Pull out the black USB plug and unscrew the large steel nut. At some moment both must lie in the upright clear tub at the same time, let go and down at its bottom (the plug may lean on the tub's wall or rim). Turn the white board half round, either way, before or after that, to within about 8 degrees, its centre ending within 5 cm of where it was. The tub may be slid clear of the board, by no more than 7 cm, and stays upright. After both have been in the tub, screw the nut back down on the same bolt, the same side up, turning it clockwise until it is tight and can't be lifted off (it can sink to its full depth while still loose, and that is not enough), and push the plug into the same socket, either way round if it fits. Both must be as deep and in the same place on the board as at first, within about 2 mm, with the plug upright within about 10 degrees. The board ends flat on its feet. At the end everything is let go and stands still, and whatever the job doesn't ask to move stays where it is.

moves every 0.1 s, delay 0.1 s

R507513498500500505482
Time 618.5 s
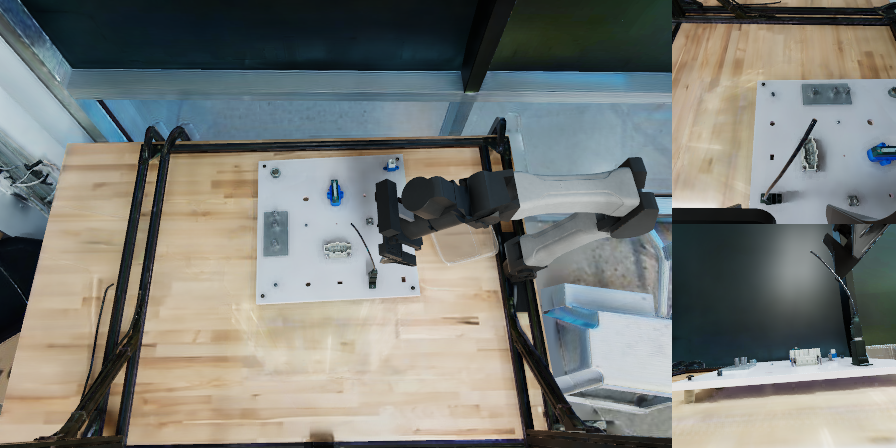C567 R516715328427569498497499600073

R513526495500500509482
R525541494499500507493
R525554492499500502490
R519557492499501501481
R516555492499501500494
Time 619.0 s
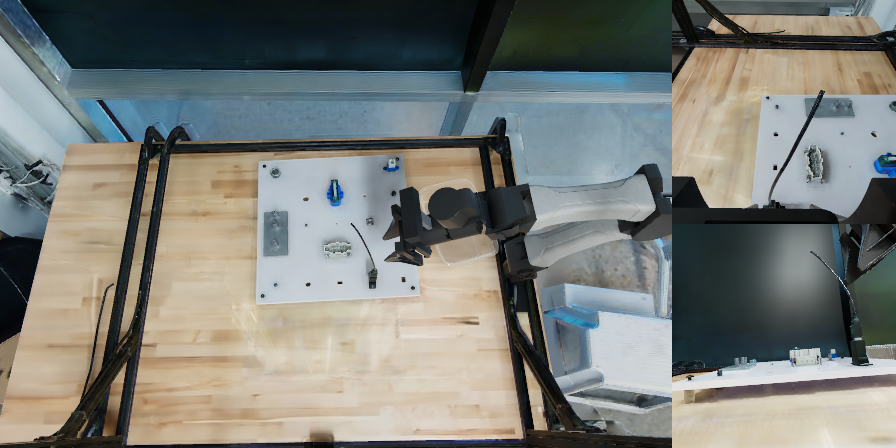C567 R519722326415552496495499600032

R515543495500501497506
R511538497500502496486
R506533497500502497486
R506536497499501496500
R507537497500501494500
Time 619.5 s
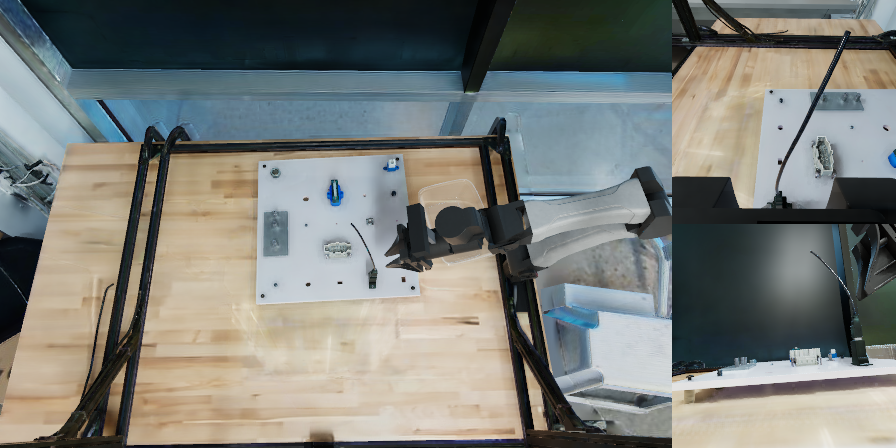C567 R520731324413548496496499600027

R507535497500501494500
R508534497500501493500
R508534498500501493500
R508533498500501493500
R508533498500501493500
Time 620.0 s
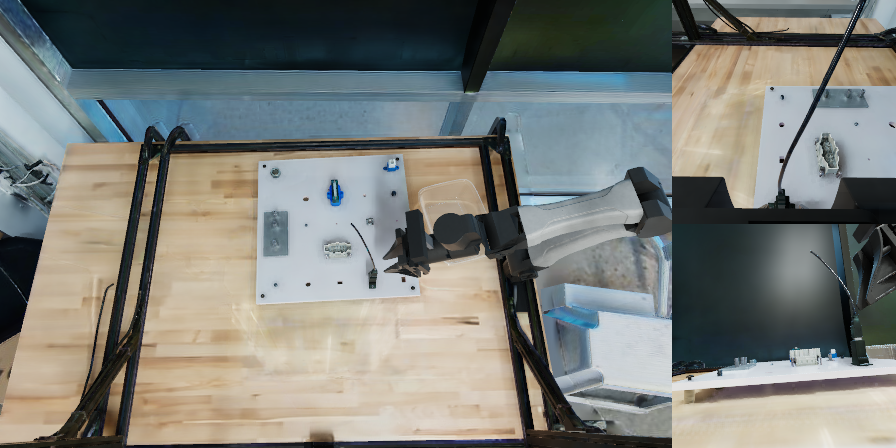C567 R519735324412547496496500600026

R509531498500501493500
R509529499500501493500
R509526499500501493500
R509524499500501493500
R510524499500501493500
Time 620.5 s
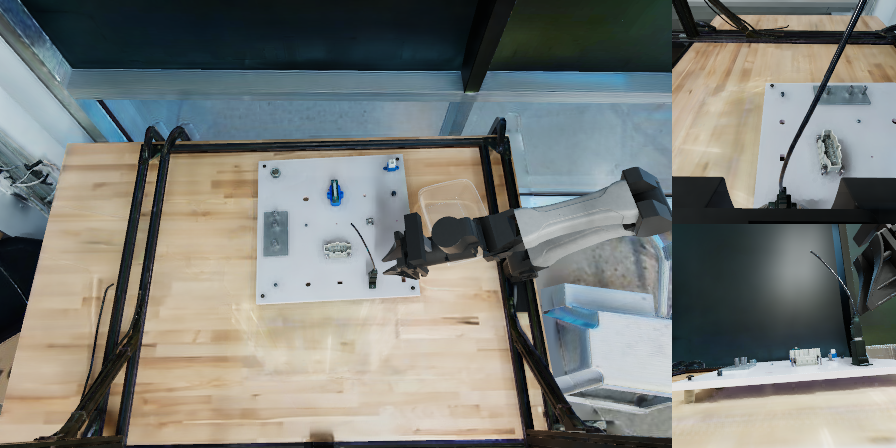C567 R519737323412548497496500600026

R509524499500501494500
R508520500500500495500
R504511500500500497500
R501503500
hold
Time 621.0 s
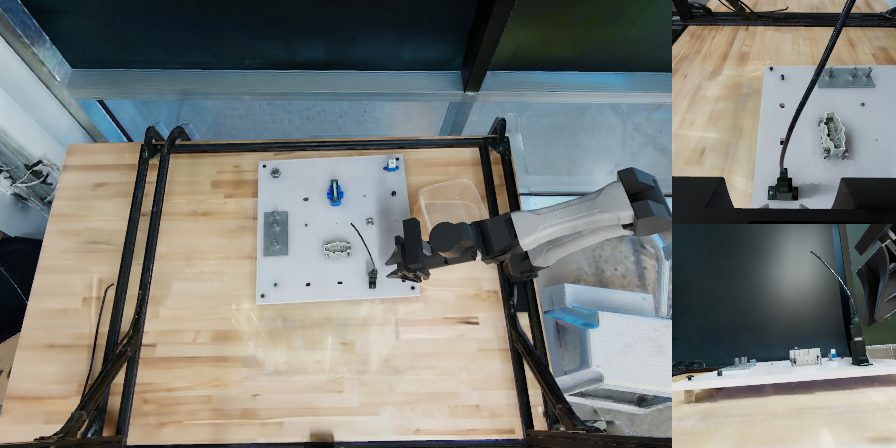C567 R521742323415552497496500600026

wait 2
R495503500
R489505500
R492506500
R492504500
R490501500
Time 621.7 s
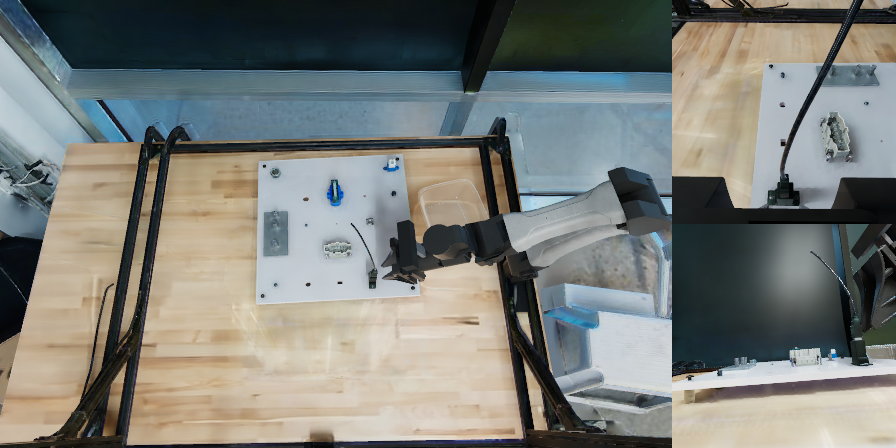C567 R519745323415553497497500600026

R489502501
R492499501
R491497501
R489496501
R488496500
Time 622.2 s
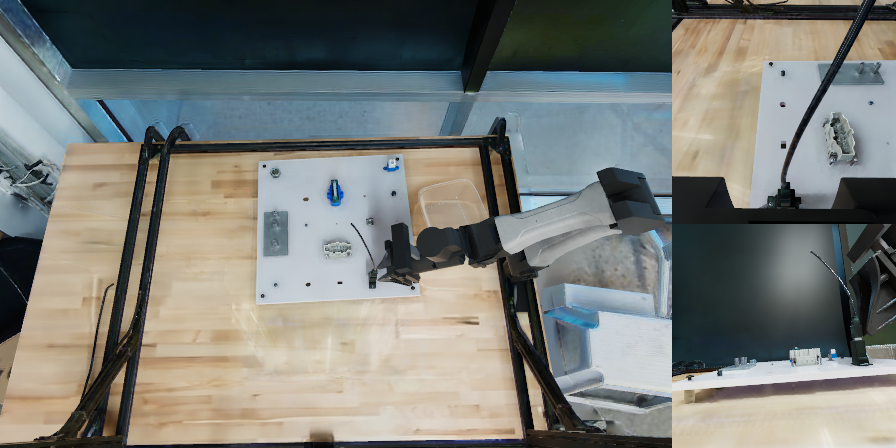C567 R516748323416554497496500600026

R487495501
R488493501
R490490501
R491488501500500503500
R491487501500500503500
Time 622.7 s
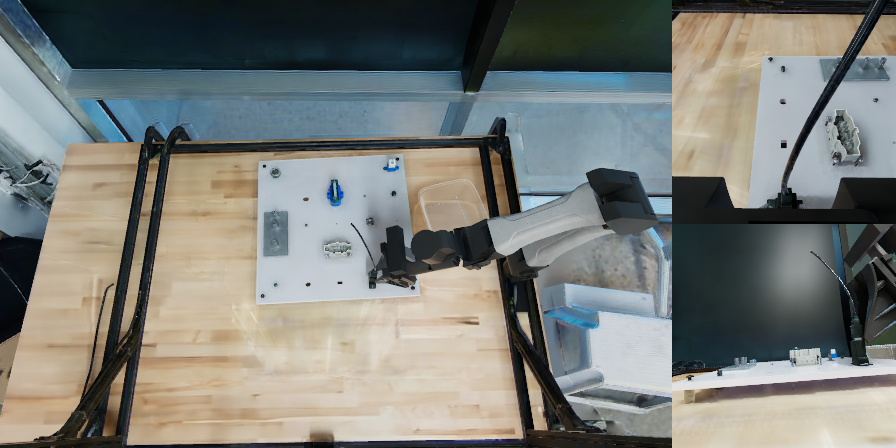C567 R515750322417555497496500600026

R491487501500500503500
R491487501500500503500
R492488501500500503500
R495492501
R498496501
hold
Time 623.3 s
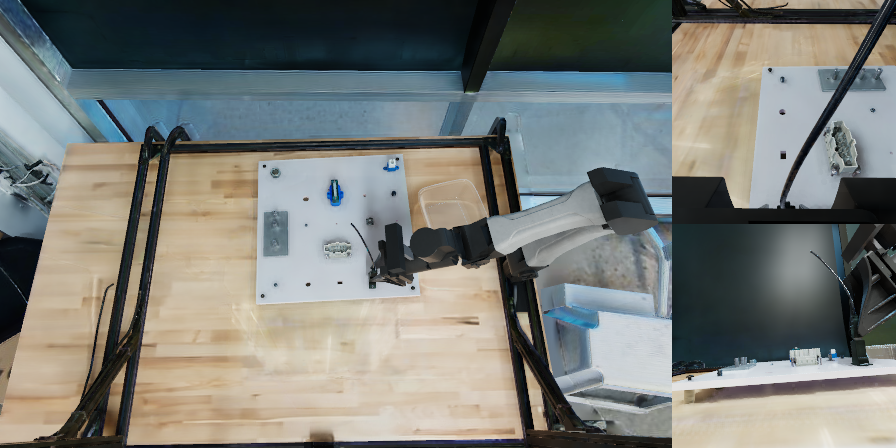C567 R513747323415553498497500600026

hold
R500499500500500500474
R500500500500500500474
R500500500500500500489
R500500500500500500494
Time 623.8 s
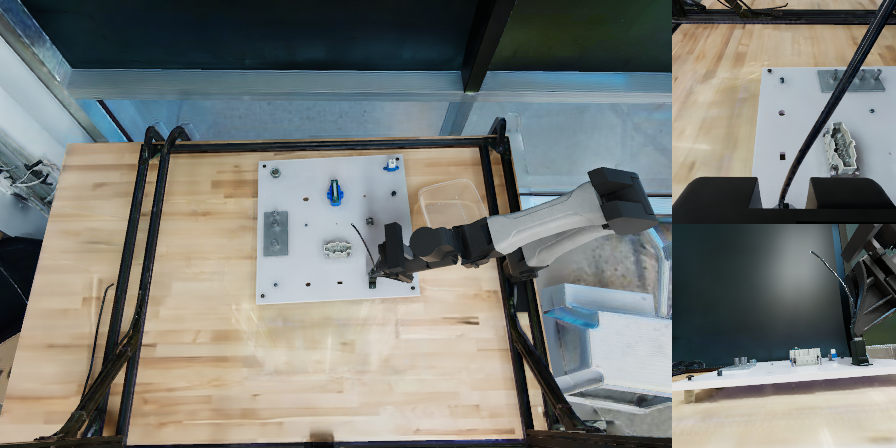C567 R513747323415553498497500600006

R500500500500500500494
R500500500500500500494
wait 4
R499495500
R499490500
R499486500
R498481500
R496482499500500504494
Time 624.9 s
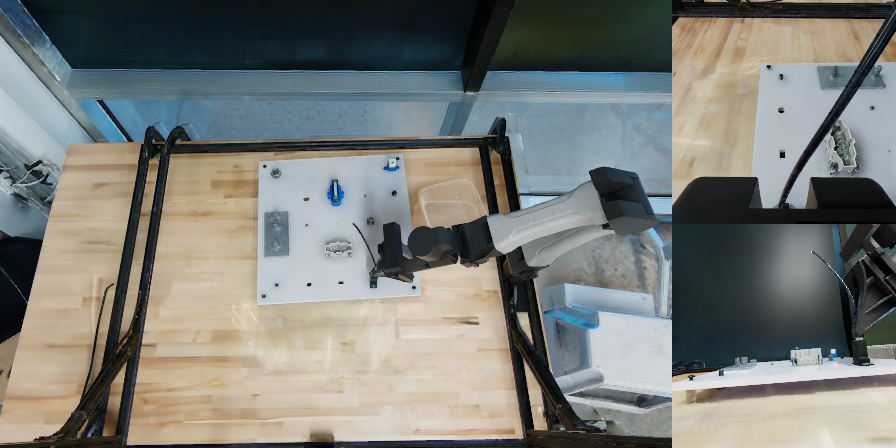C567 R514747323418557498497500600006

R495482499500500505494
R495482499499500506494
R495482499499500506494
R494482499499500506494
R494482499499500506494
R495482499499500506494
R494483499500500506494
R494484499500500506494
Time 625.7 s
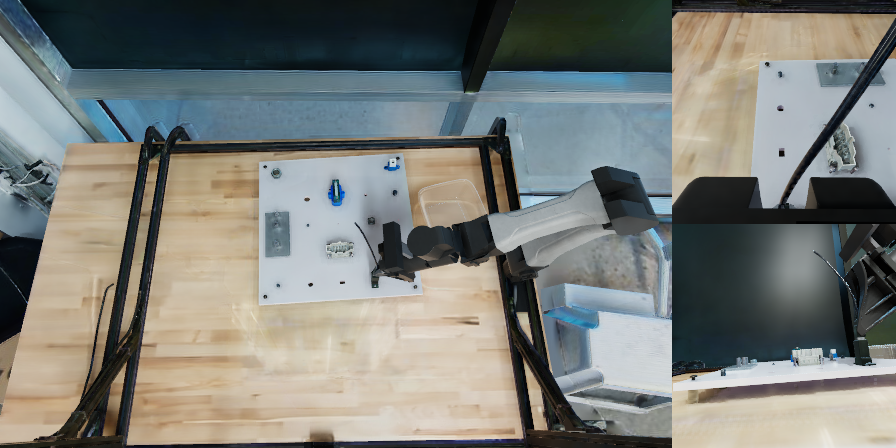C567 R515747323418558498497499600006

R493484499499500506494
R493485499499500506494
R494486499500500505494
R494489498500500504494
R494490499500500503494
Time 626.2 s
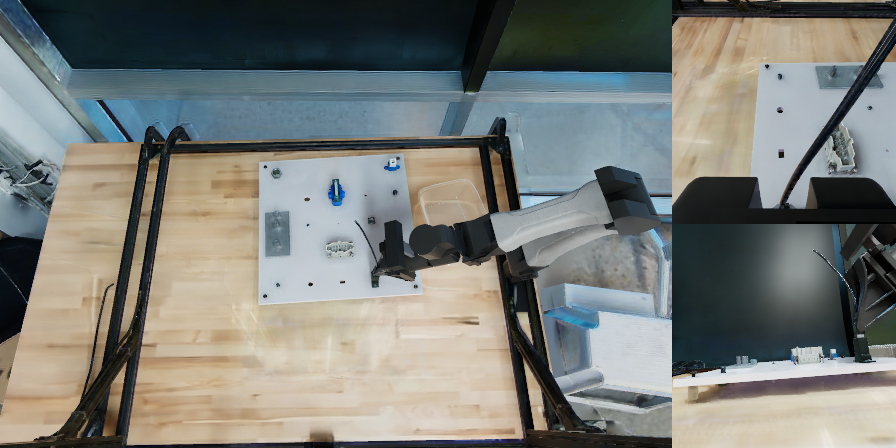C567 R515745323417556498497500600006

R495492500
R495492500
R496493500
R497495500
R498497500
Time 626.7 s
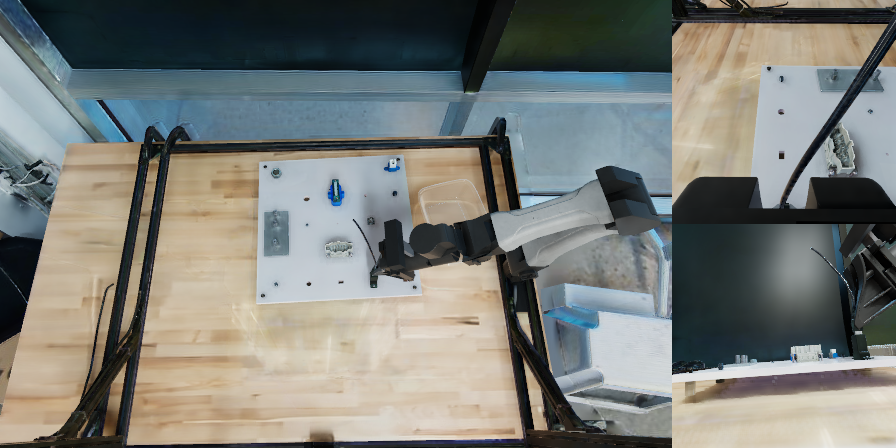C567 R514743323416555497497500600006

R499499501
hold
hold
hold
hold
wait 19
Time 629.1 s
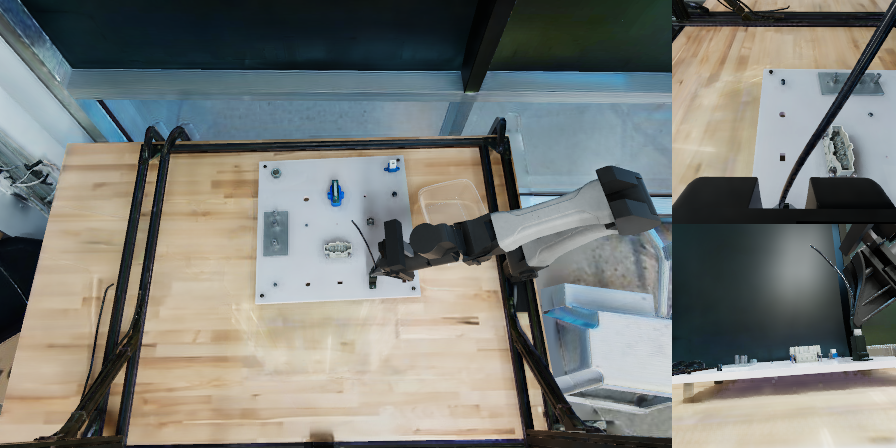C567 R510736323412547498498500600006

R512524499500499492494
R521556497500497482494
R520557496500497482494
R518546496499497486494
R513529496499497491494
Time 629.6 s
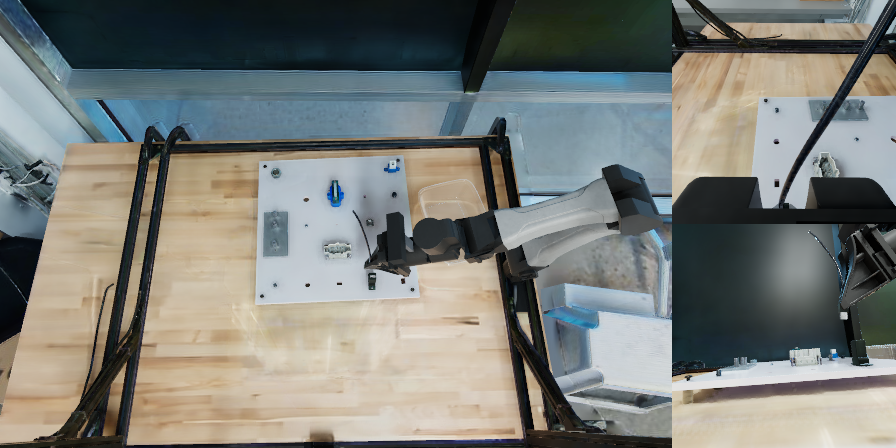C567 R511739324413550500499498600006

R507514496498498496494
R503505497
R502503499
hold
hold
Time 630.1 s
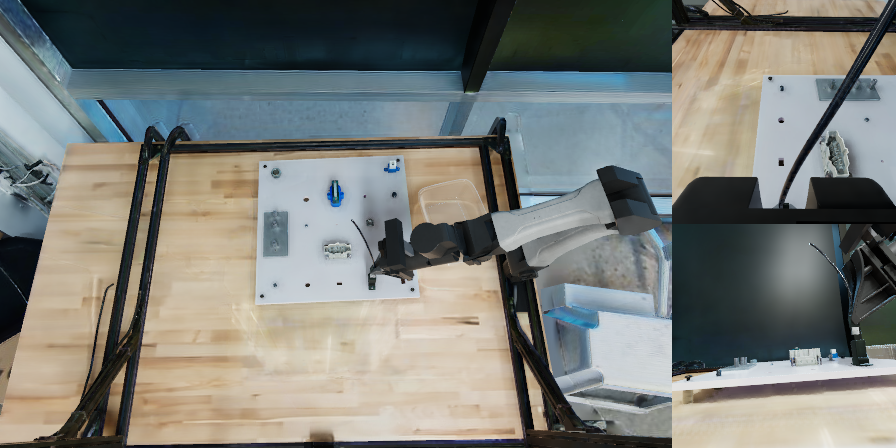C567 R513742323415553497496499600006

hold
hold
R509496507497506496494
R518492513494512492494
R521483518491517492494
R518477520490519494494
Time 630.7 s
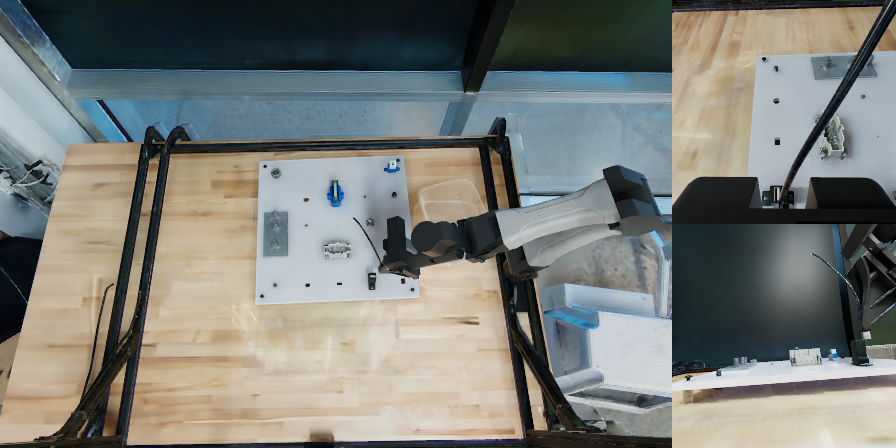C567 R522747325425566501504504600006

R511466521491521499494
R510464522491521500494
R514471523491521498494
R516476524492522497494
R517479523492521497494
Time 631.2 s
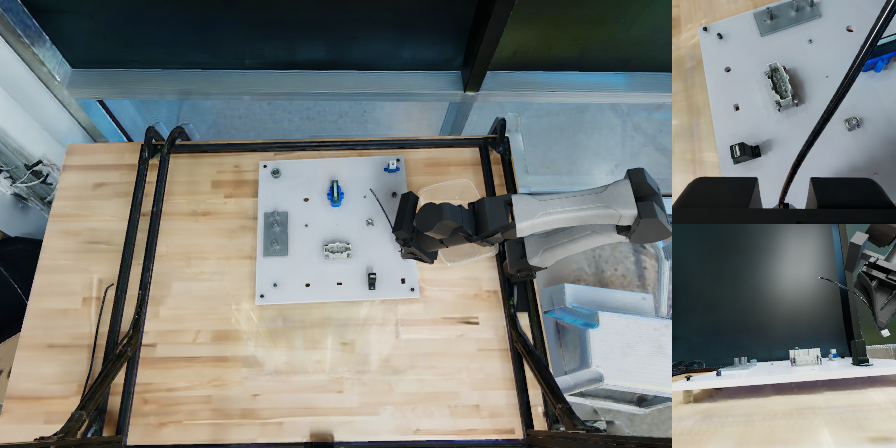C567 R534744334439578512532511594006

R517480522492520498494
R518481523492519498494
R518482522492519497494
R518482521492518497494
R518483521492517497494
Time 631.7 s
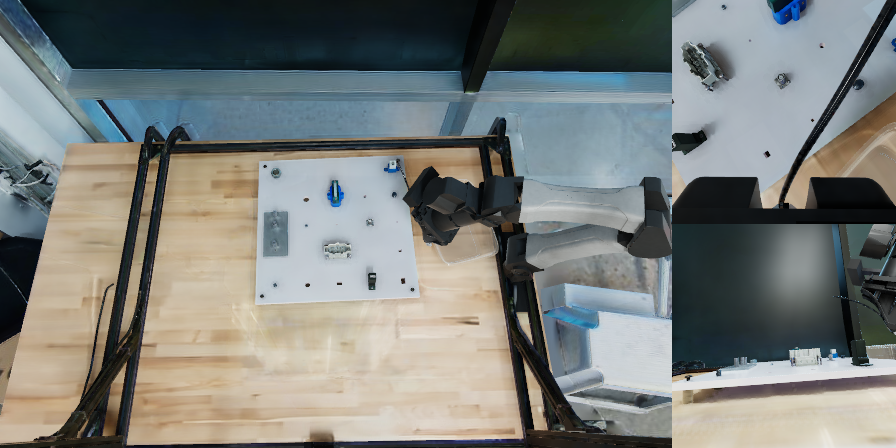C567 R547744344457588518560513579006

R518485522493517496494
R518486522493516495494
R519489523493516495494
R519490524494516495494
R518495522494514494494
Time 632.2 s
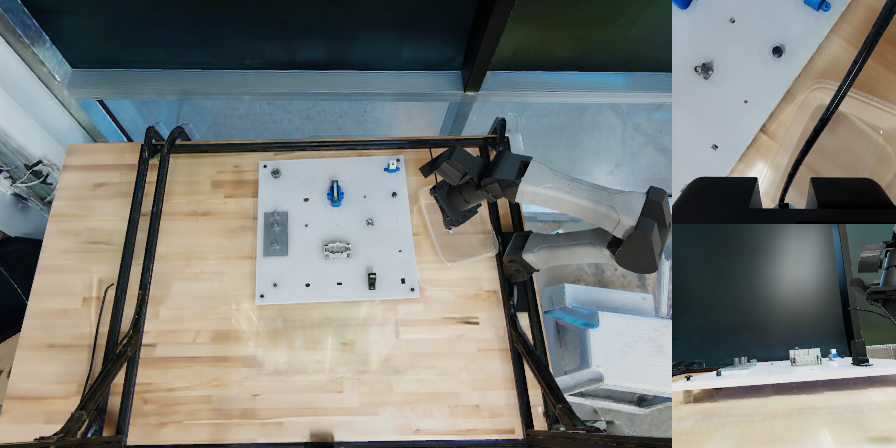C567 R560744352475596515582512556006

R515499522495513493494
R512509519495512493494
R509515517495513493494
R505523513496512493494
R503527509496511493494
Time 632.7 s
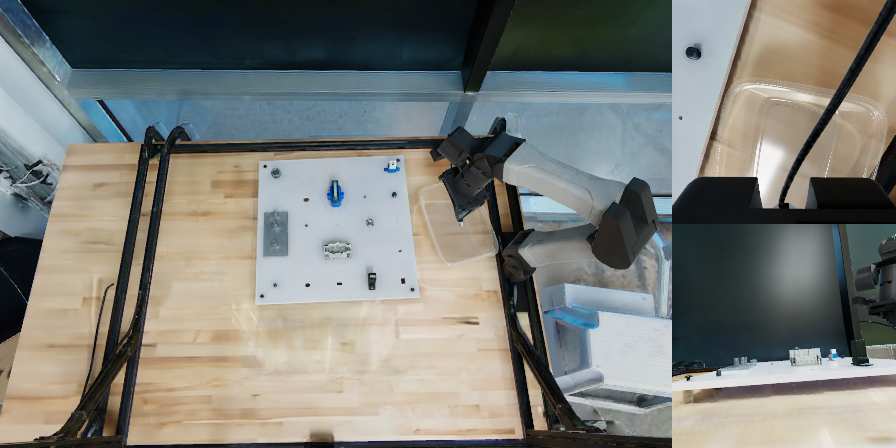C567 R566749358489599508592507538006

R505527504496510493494
R504517503498507495494
R503514504500506496494
R501513504501505497494
R502513504500504496494
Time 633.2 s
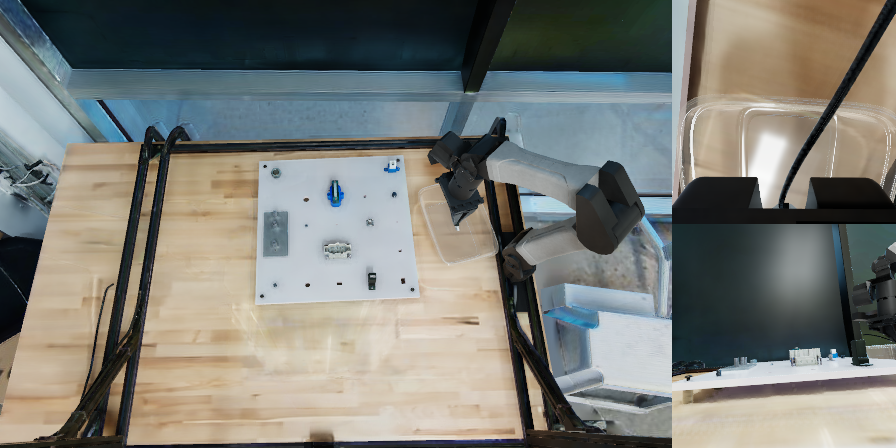C567 R566758358495600503596504529006

R503511503500504496494
R502510504501503497494
R502509504502503498494
R502509504502502498494
R502509504
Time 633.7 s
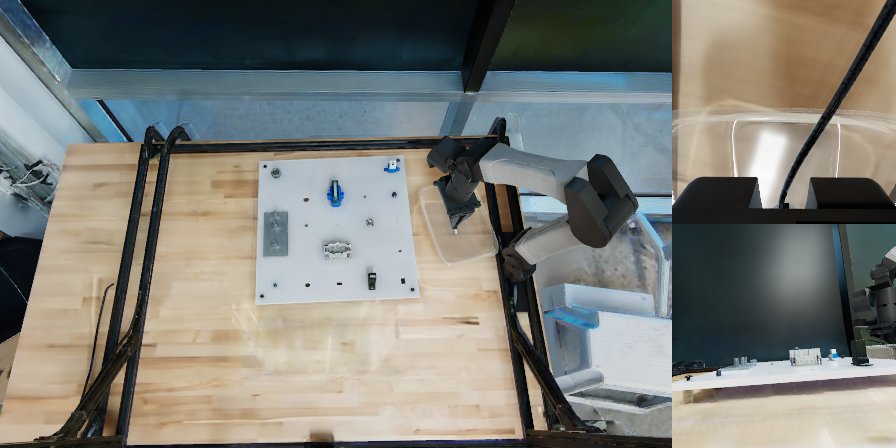C567 R567762358497600502597503526006

R502507504
R502503504
R502503503
R502503503
R502503503
R502503503
R502503503
R502502503
R502502503
R502502503
R502502503
R502502503
R502502503
R502502503
R502502503501500498514
R502502503501500498505
R502502503
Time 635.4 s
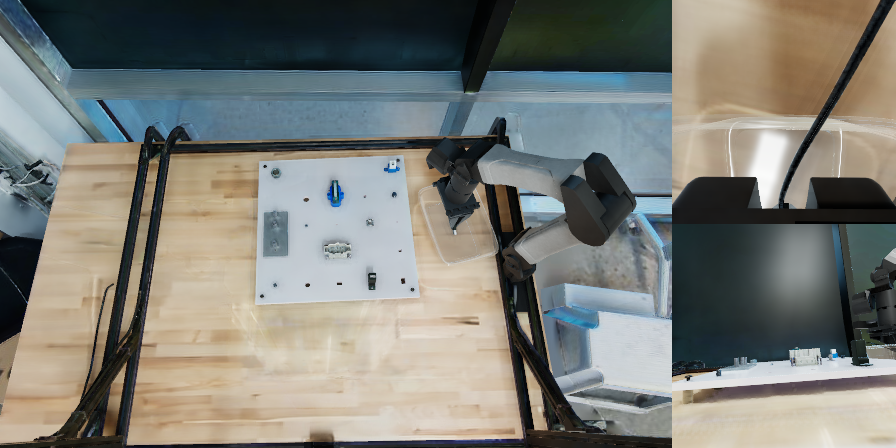C567 R567765359498600503597501525017

R501498500500500500493
R499497500
R499497499
R499497499
R499497499
R498498500500500501512
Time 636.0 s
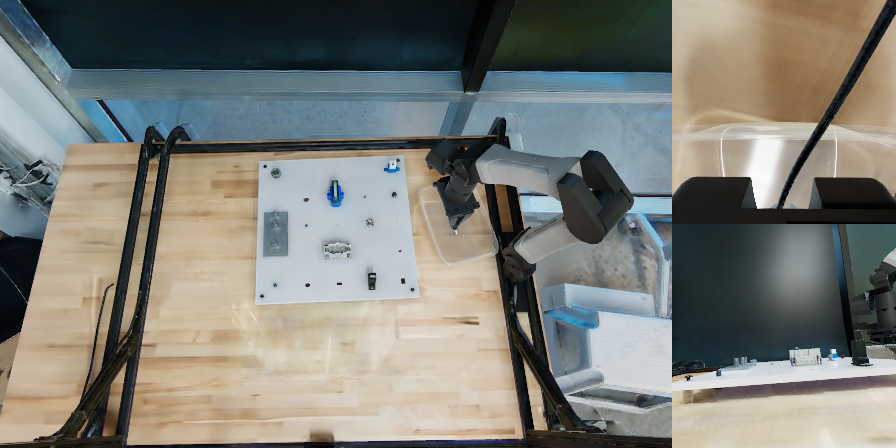C567 R568765359500600503597499525010

R498498500500499501512
R498498501501500501505
R498498501
R498498501
hold
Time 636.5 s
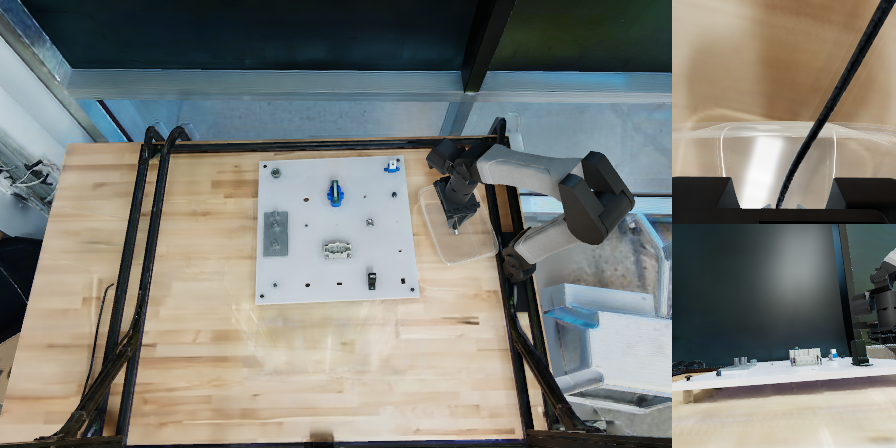C567 R567764359499600504597500525021

hold
hold
R499500500500500500510
R499500500500500500510
R499500501500500500506
hold
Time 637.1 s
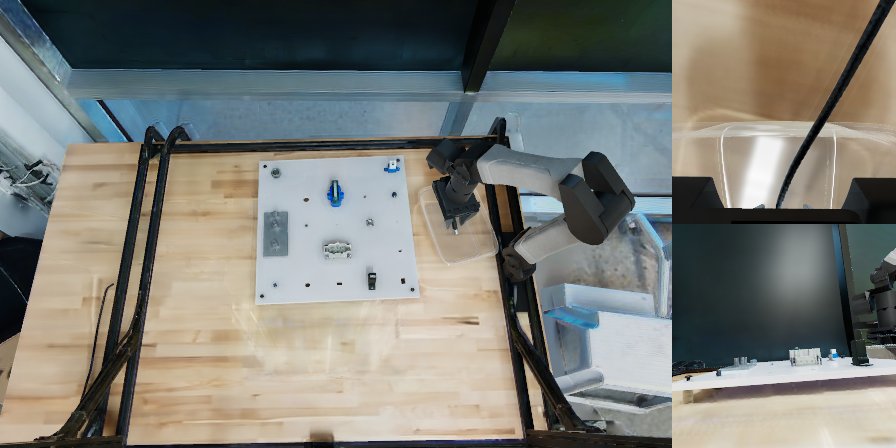C567 R567764359499600504597500525033

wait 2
R499477499
R499455498499500501500
R492445503502498505507
R485447507504495508507
R483465502502489508507
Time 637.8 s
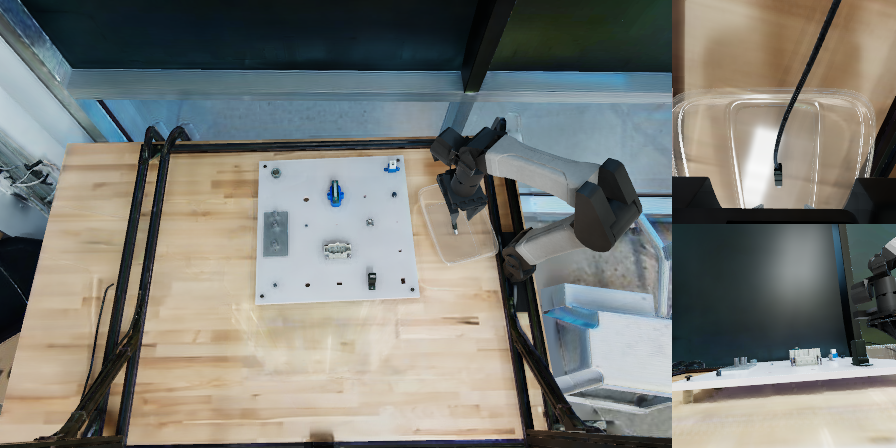C567 R568749358500600502597500524040

R481480498501482507500
R479491494500476507500
R479495493499474506500
R478498494499472506505
R477500495499472506505
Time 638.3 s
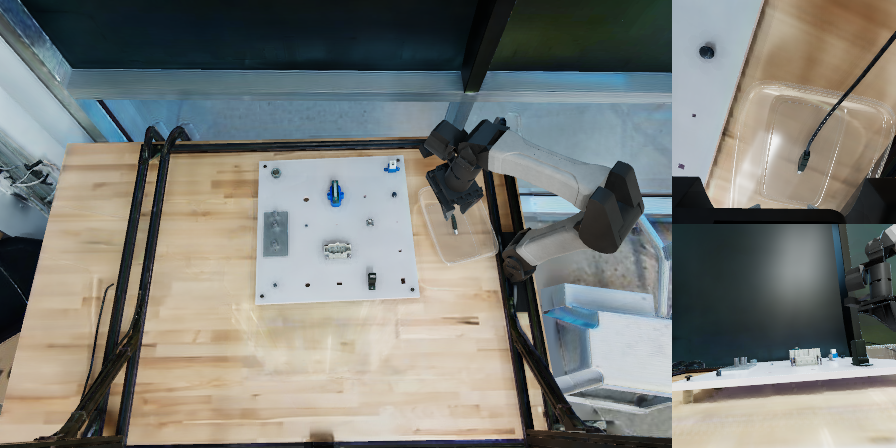C567 R561744356492600502588507547043

R477500495499471506505
R476499495499471506500
R476499496499471507500
R476499496499471507500
R476499495499471507500
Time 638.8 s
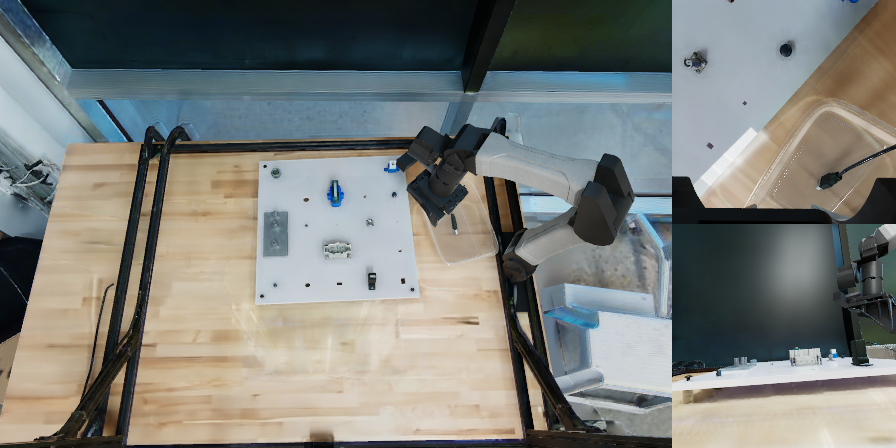C567 R553744354485599497567513573047

R476500495500470507500
R476500495500470507506
R476500495499470507506
R475500495499471507505
R475500495500471507500
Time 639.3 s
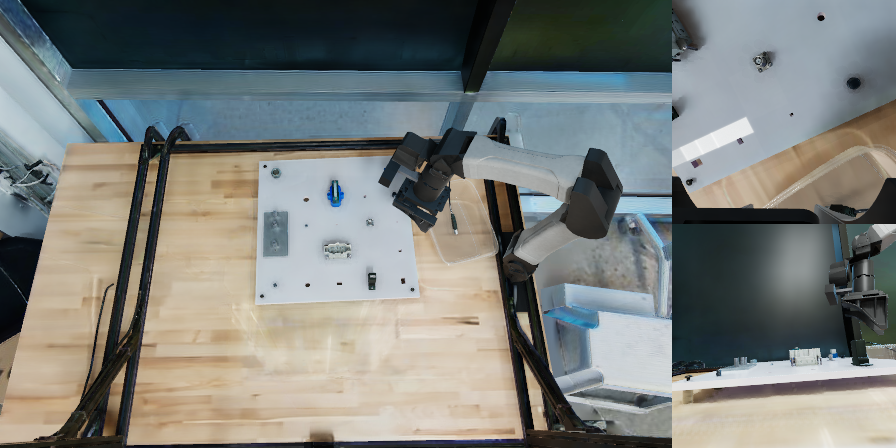C567 R545744352480597490539517591053

R475500494500470507500
R475500494500470507500
R475500495499470507506
R475500494499470508506
R475500494499470508500
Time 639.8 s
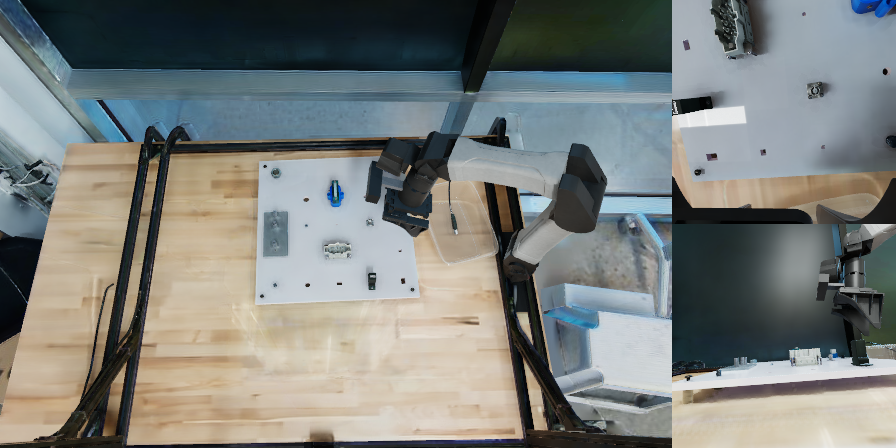C567 R537743350478596482505520598059

R475501493500470507500
R475501493500470507500
R477501493499470507500
R477501493499470507506
R476501493499470507506
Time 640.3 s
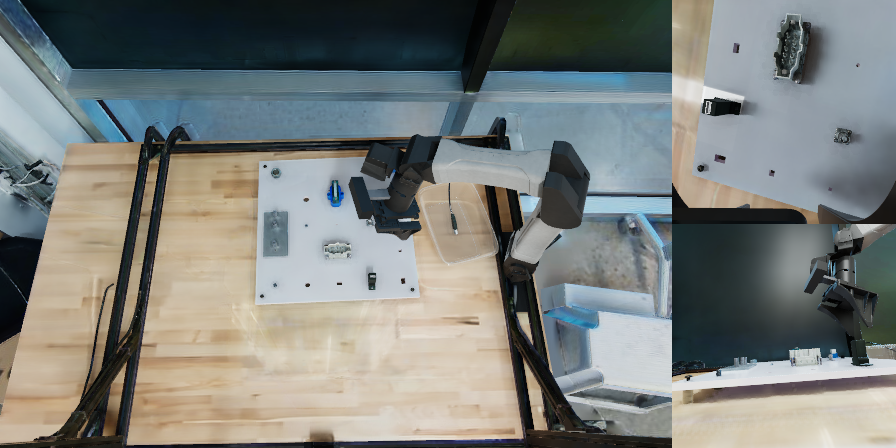C567 R529743348478594474471519594061

R476502492499469507505
R476502492499470507500
R476502492500470507500
R476502492500470507500
R476502492499470507505
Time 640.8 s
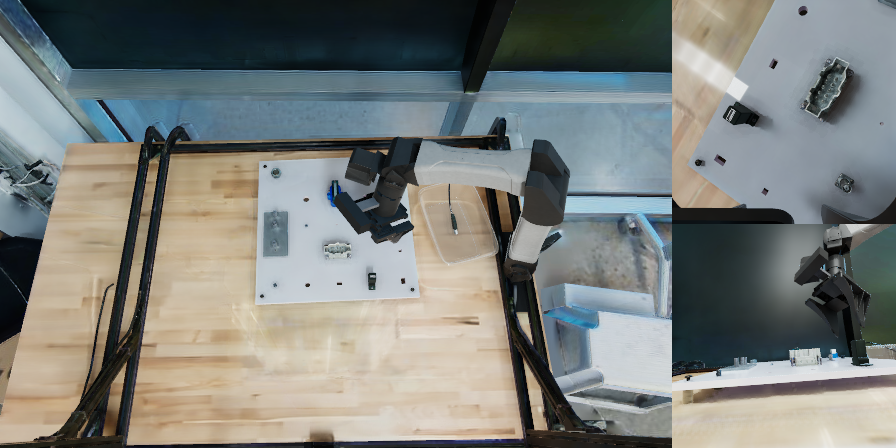C567 R521743346482592466441517579065

R476503493499470507505
R475503493499469508505
R475503492499469508500
R474505491499469508500
R472506491499470508500
